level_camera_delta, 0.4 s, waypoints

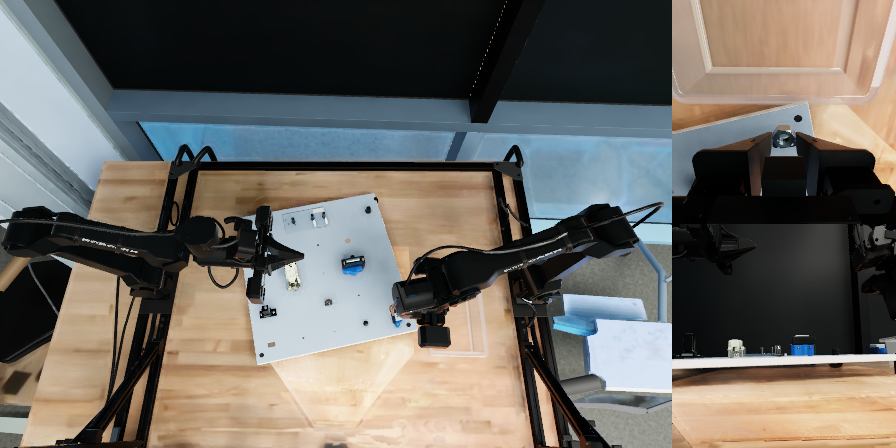R 180 950 239, -14 99 1, -2 0 -100, 21. Camera 1053, -1 90 43, 100 1 0

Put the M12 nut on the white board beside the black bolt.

R412534491500500501479
